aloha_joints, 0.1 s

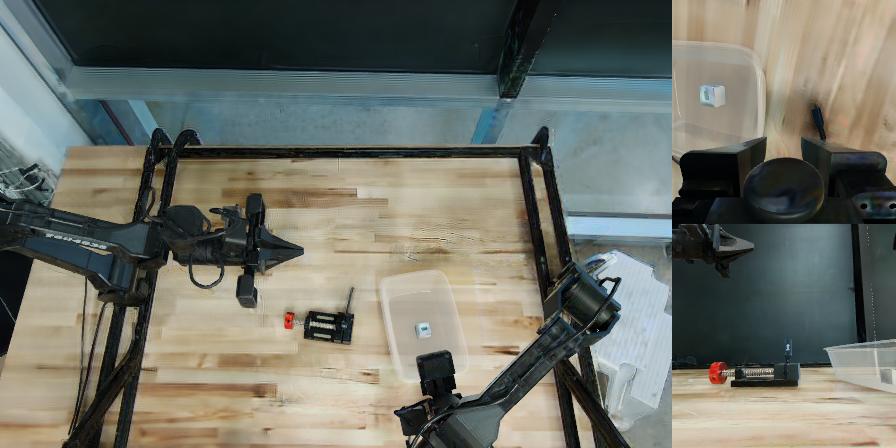R joints 44 123 98 -79 17 33, 290 210 81, 3 -36 -93, -22 91 -36, 32. Camera 455 317 1042, 2 -43 -90, -100 -2 -2
[0.763, 2.150, 1.717, -1.380, 0.289, 0.570, 0.40]

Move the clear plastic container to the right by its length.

[0.765, 2.129, 1.679, -1.381, 0.323, 0.608, 0.42]
